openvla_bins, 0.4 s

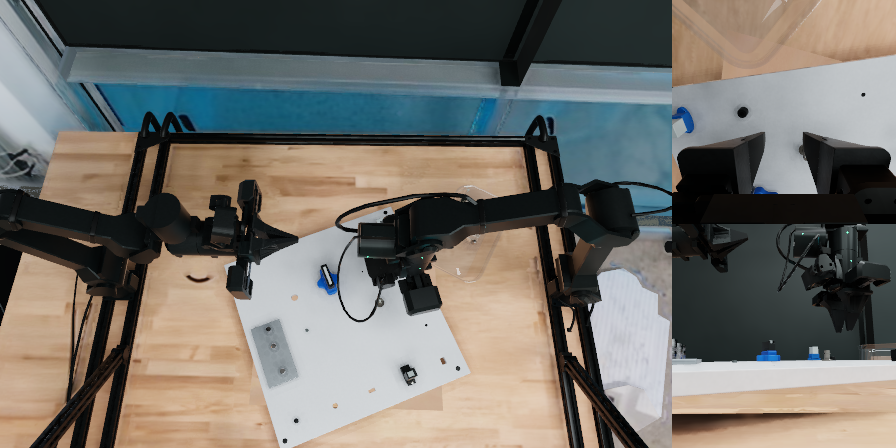R 135 96 962, -2 39 92, 22 90 -37, 34. Camera 1014, -1 -42 -91

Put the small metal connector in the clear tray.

111 145 130 125 125 109 106
